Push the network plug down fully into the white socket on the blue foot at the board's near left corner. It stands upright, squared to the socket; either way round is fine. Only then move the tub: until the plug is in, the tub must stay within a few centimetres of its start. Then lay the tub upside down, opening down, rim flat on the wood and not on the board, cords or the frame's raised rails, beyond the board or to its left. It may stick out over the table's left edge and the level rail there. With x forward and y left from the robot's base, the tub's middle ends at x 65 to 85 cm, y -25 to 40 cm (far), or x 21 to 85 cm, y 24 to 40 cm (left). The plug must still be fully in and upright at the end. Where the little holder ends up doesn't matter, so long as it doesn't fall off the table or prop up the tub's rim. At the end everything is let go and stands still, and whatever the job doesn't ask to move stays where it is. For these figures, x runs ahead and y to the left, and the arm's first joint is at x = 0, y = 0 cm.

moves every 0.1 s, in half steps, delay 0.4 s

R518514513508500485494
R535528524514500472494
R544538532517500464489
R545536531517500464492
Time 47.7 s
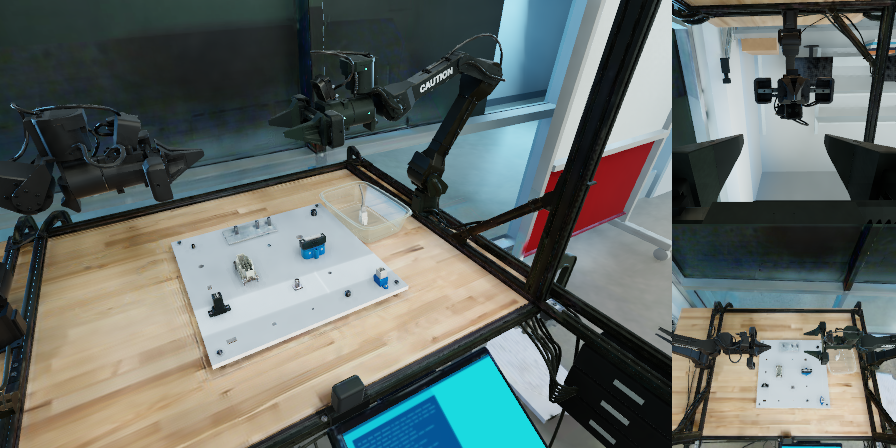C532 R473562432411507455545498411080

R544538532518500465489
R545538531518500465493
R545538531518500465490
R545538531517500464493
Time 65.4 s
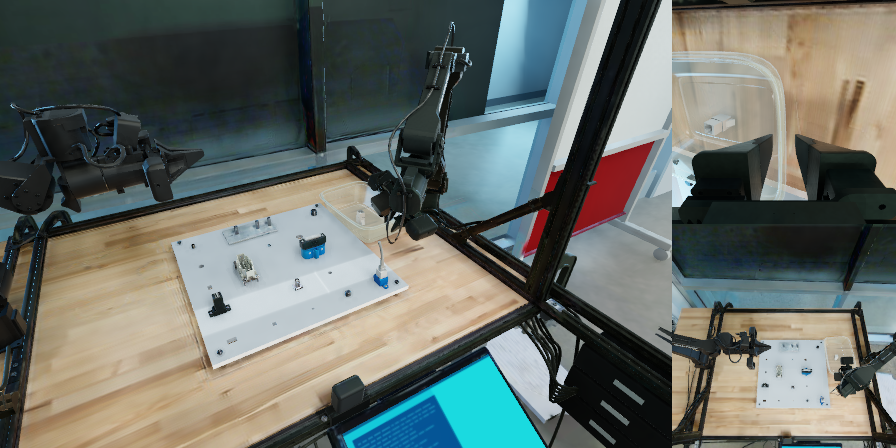C532 R535626445480593530550536421021

R499502501501500501480
R500500500501500501480
R500500500500500500490
hold
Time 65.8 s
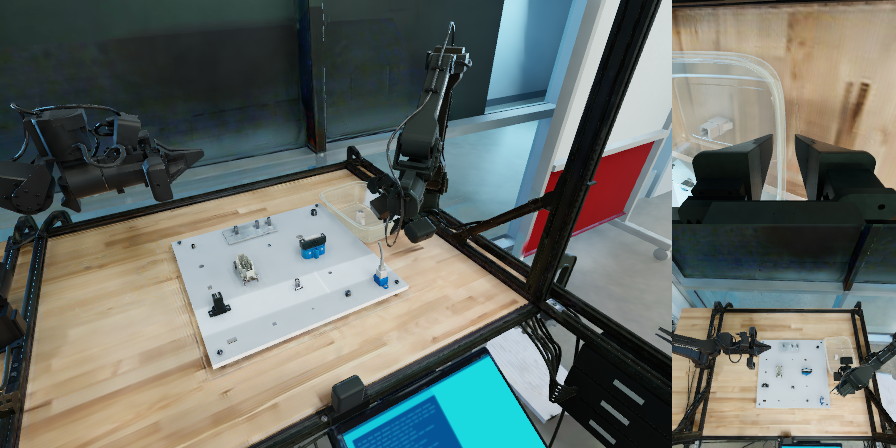C532 R535628446481593530550536421021

hold
hold
hold
hold
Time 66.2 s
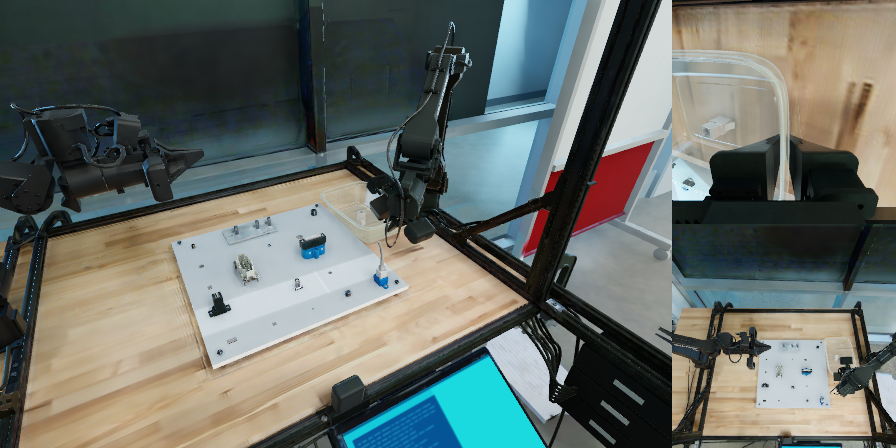C532 R534628446480593531550537421003

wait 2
R503474497
R503446494497500497498
R505428488491500495498
R508422483488500495498
R505452488493498496498
R500484497
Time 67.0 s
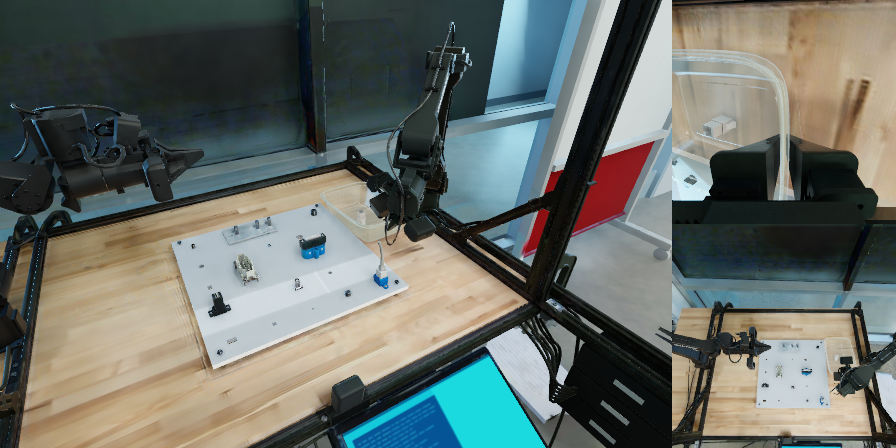C532 R535623445481594529550535421003

hold
hold
hold
hold
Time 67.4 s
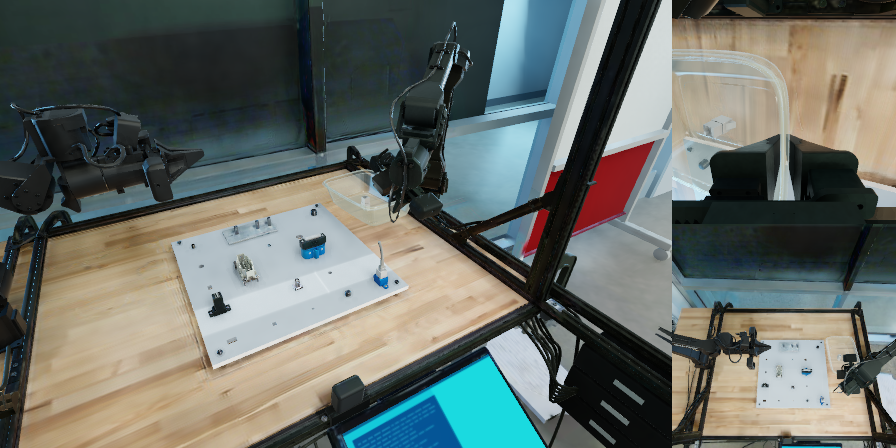C532 R536613443484596525551529419003

R504472484488500489498
R507446469475500480498
R512432460469502474498
R512434457469504474498
R515434451469506474498
R516436447468506476498
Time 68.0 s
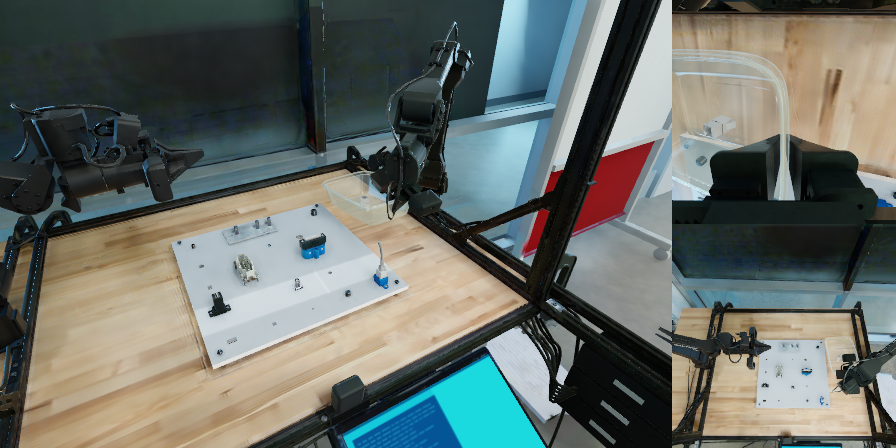C532 R536608440490598516553519417003

R519438441468508479498
R518440438468512479498
R522444431468516482498
R524446427468518484498
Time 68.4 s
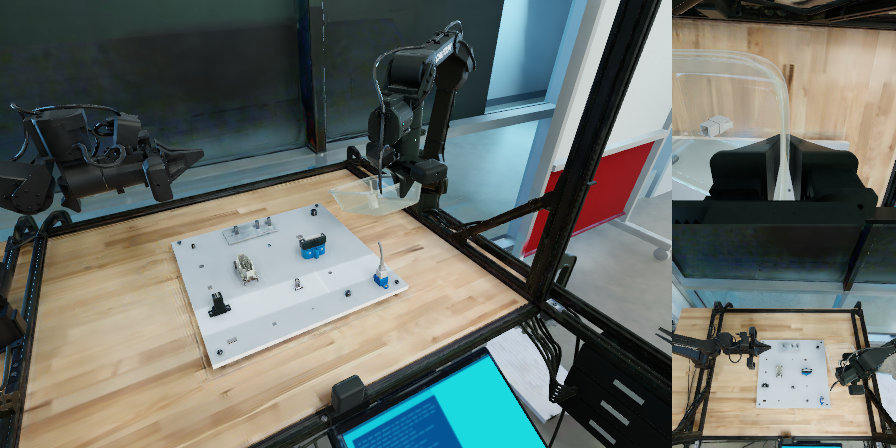C532 R539595430508600495551492414003

R525454428471520490498
R524460432477522493498
R520468445481520494498
R519470447483522495498
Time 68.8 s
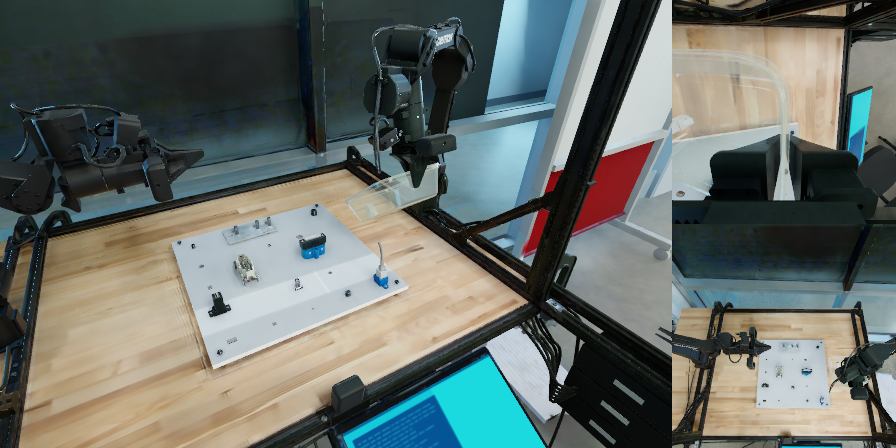C532 R543584417518594472539467414003

R520470440481524497498
R516474450484522496498
R515476448483524498498
R517476440480530498498
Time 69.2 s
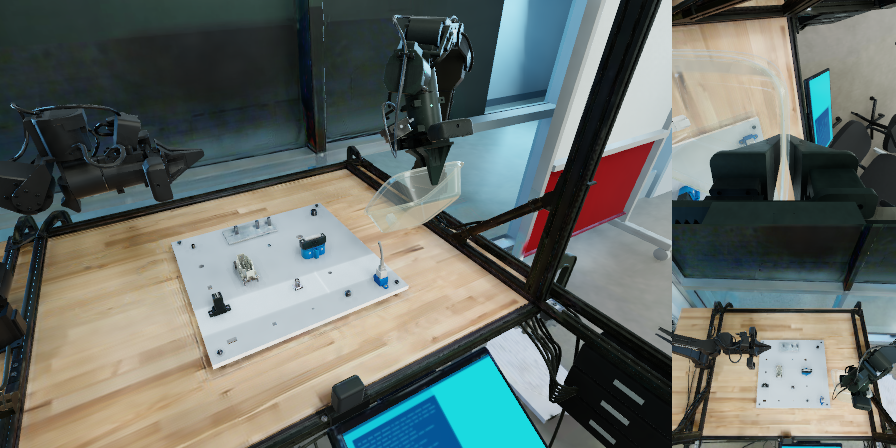C532 R547577405517589457525454415003

R512484457487522499498
R505490464489524501498
R505490453486528501498
R500492446483538501498
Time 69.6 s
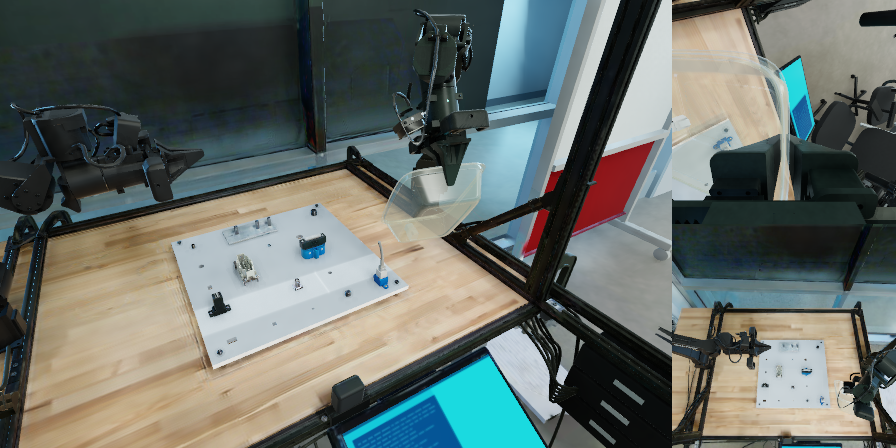C532 R552572393510582444509443418003

R492498449487540502498
R485502451490540502498
R482504454490538502498
R477502454492540503498
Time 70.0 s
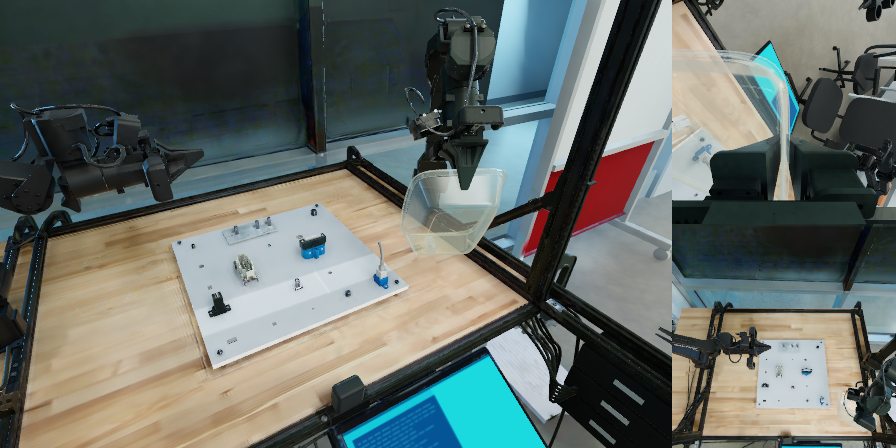C532 R553570384497577436493436424003

R474502457492540503498
R471504460492540503498
R468506460492540503498
R466506463492540506498
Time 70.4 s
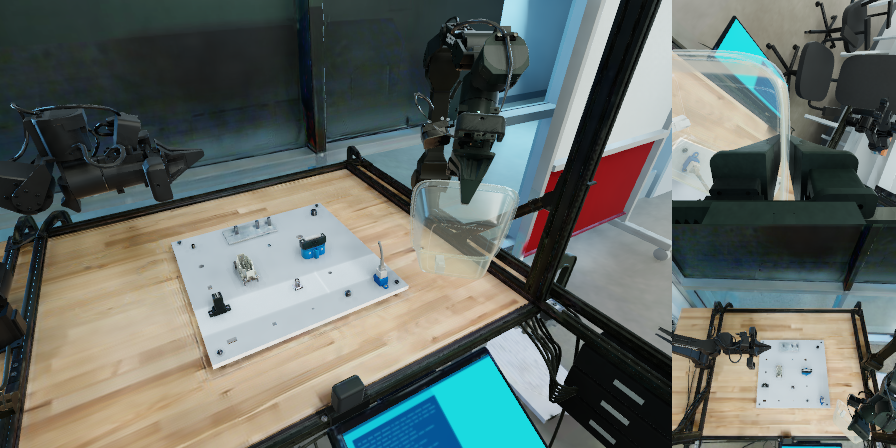C532 R549571374477573435475431432003

R465508468490540508498
R458512475489538509498
R454516479488536510498
R450518484487534515498
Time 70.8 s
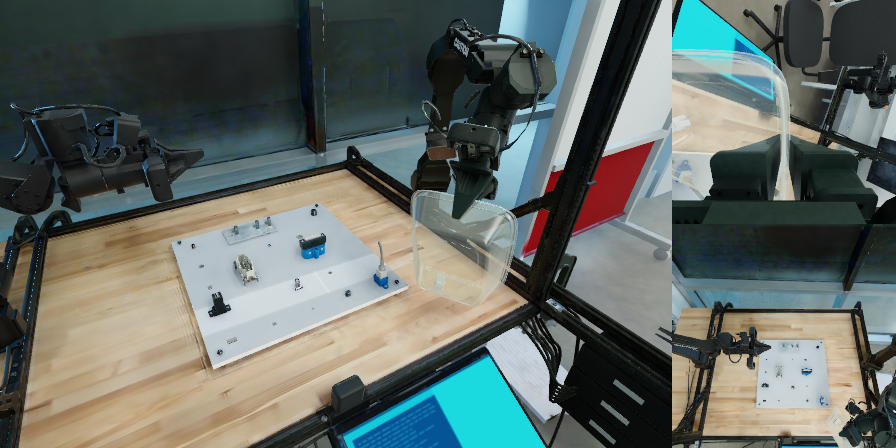C532 R543573366458568440460427445003

R451522485487534518498
R460524490484530523498
R469524496481524526498
R482516499480516531498
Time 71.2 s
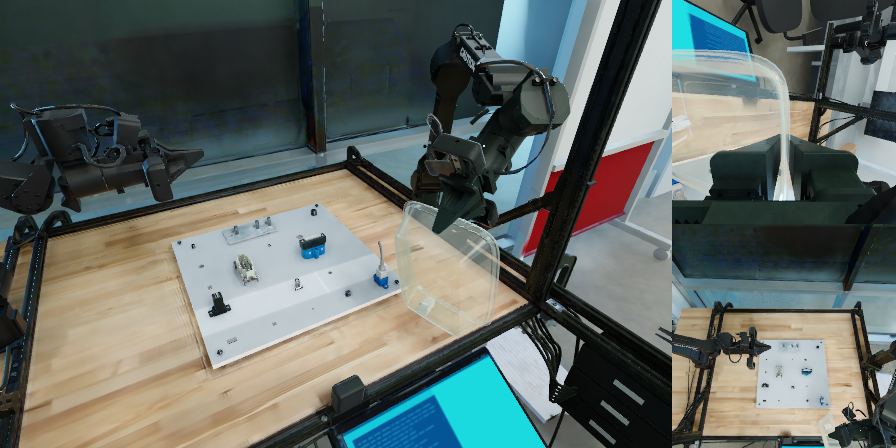C532 R534576361438559448454420462003

R490512505482510532498
R496510504482506535498
R497508506482504535498
R502512507482504535498
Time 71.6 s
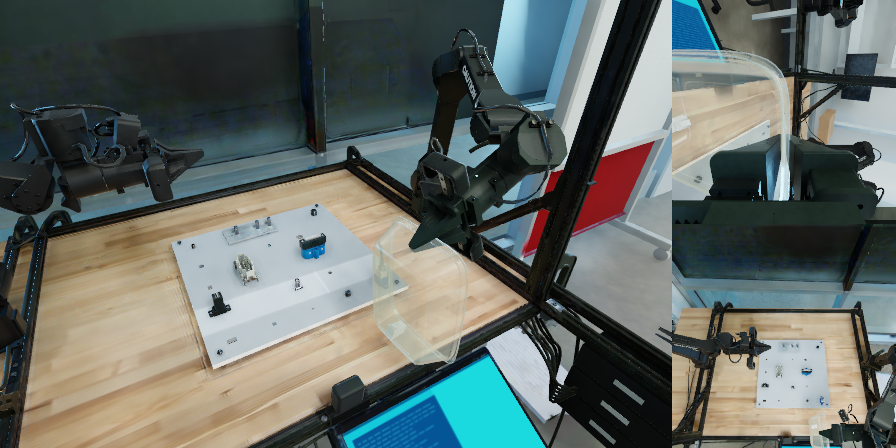C532 R527581359421541454465409480003

R507514507482502532498
R507510507487500520498
R507510507494500513498
R509508505495500512498
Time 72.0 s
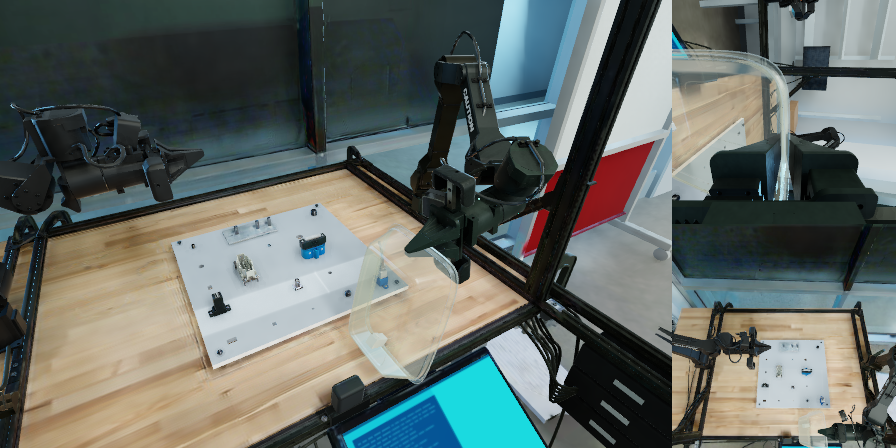C532 R526582360413514452488401493003

R506510505495502512498
R506508505495502512498
R507508504493500510498
R509508505493500510498
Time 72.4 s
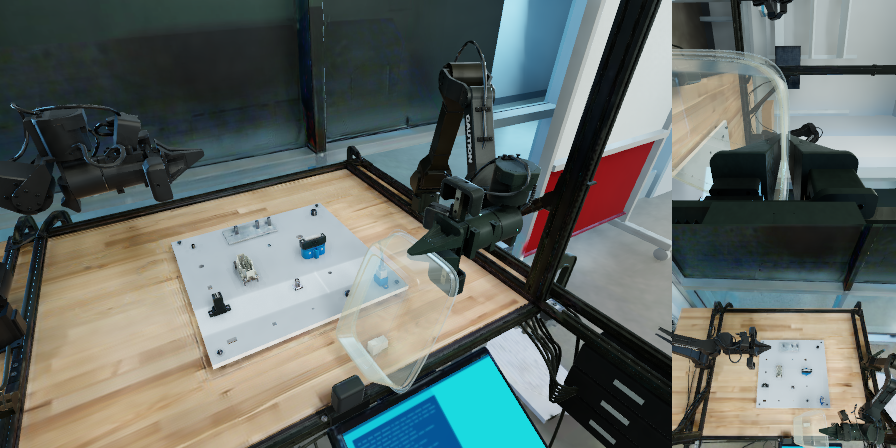C532 R528584361412499452501400501003

R504508504497500506498
R501504501500500503514
R500502500500500500507
R500500500500500500505
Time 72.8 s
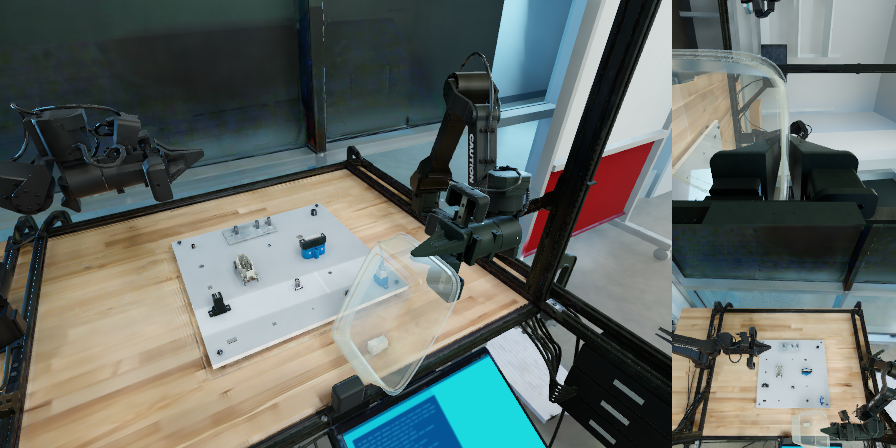C532 R529586363412490453508400505003

hold
hold
hold
R514502499500486500506
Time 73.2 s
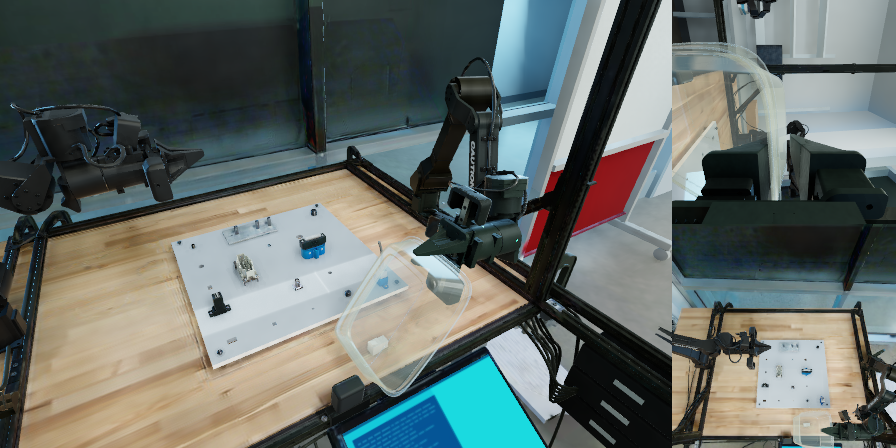C532 R530586363413489453509401505010

R527502500500472500506
R538510503503462497512
R541512505504462496509
R548520506507460495516
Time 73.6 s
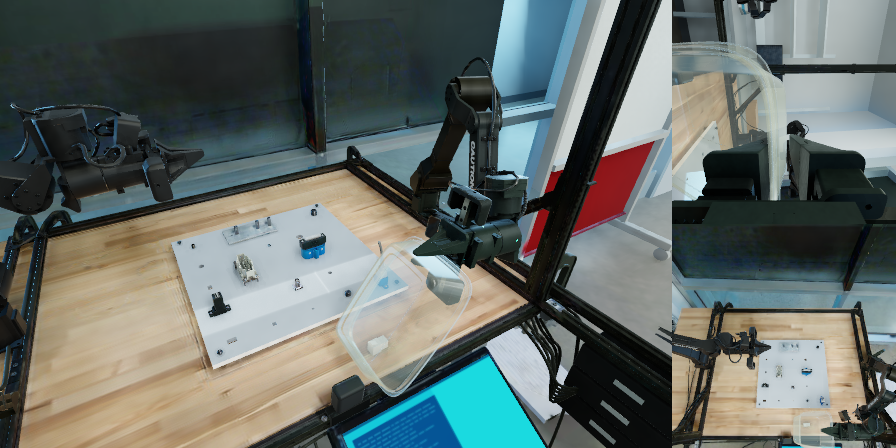C532 R530586363414489451509401505012

R550522508507460495512
R551528509510460492519
R553532510511460491513
R553542510517462491520
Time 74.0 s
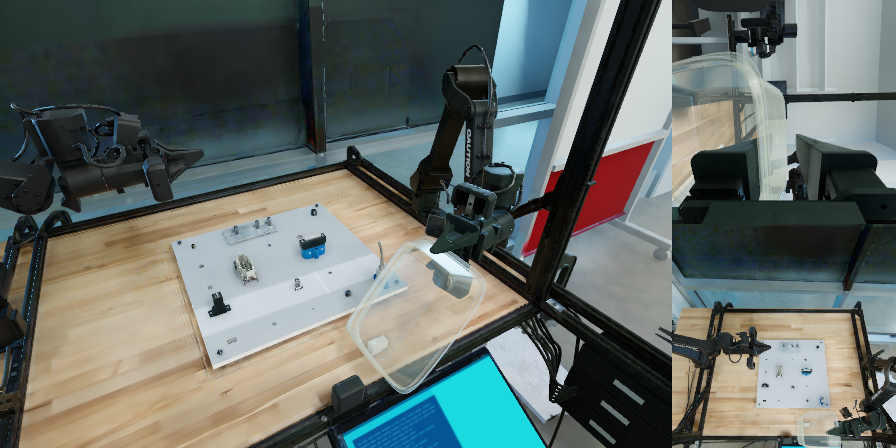C532 R539588364430493429505400505027

R551546509519464491514
R550554508522464491520
R546556506524466492514
R541558502527472492518
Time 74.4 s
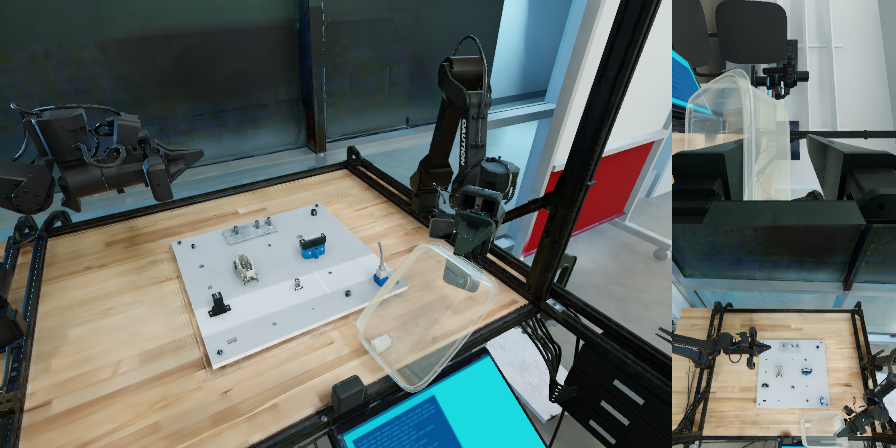C532 R550594366451503413499400497050

R534560498531476493512
R527560497528480493507
R523560499525482493500
R518552498521486495500
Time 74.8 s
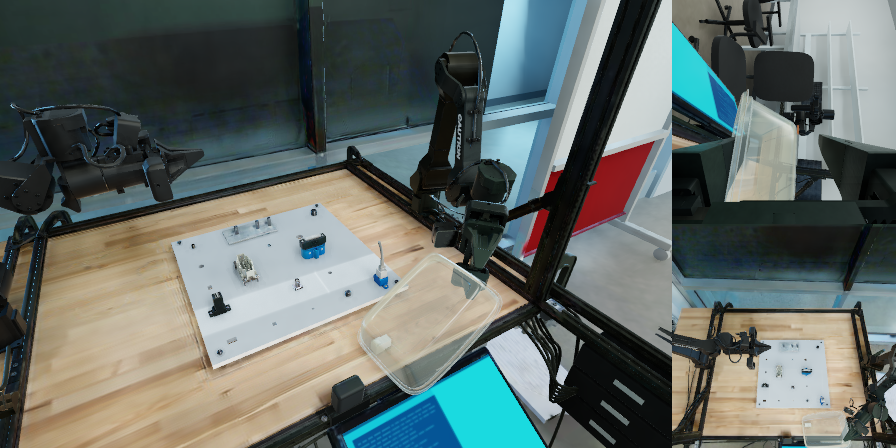C532 R559605368473521406495402480073

R514544499518490498500
R514528499515490498500
R517522502515490498500
R519512503511488499500
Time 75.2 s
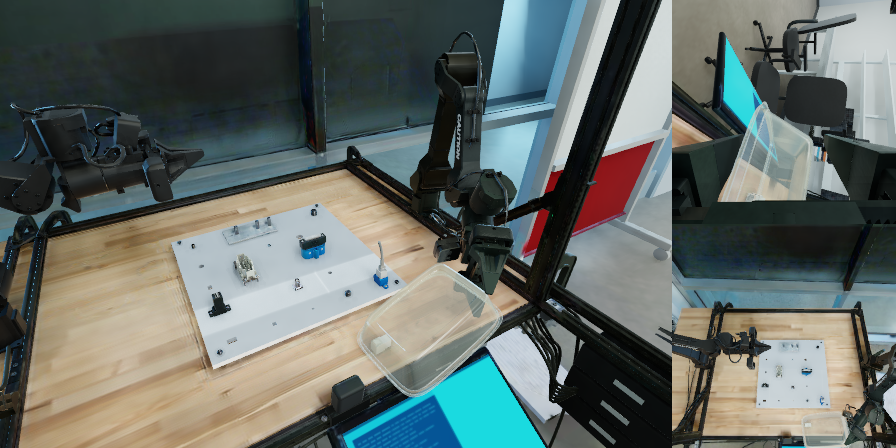C532 R564617368486539409494408462079

R517506505508490500500
R517504508506490500500
R520504510503490500500
R518500513500490500500
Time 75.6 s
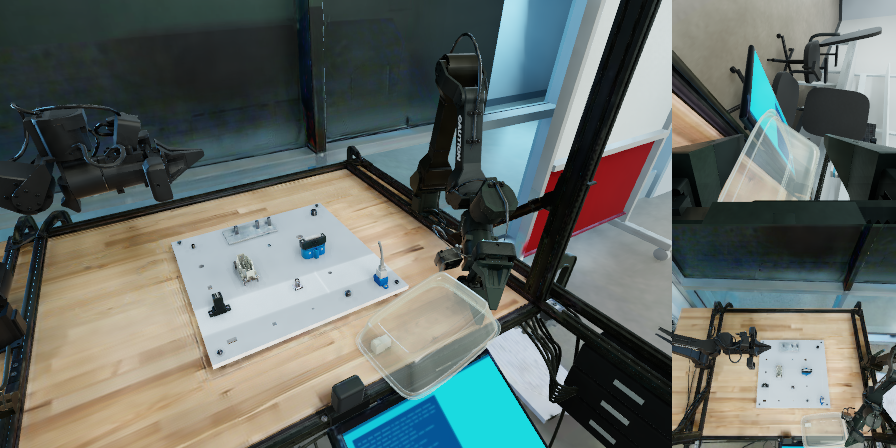C532 R567622368492548413496412452079

R518496516500490500500
R507472525500494500500
R494450530
R484426526
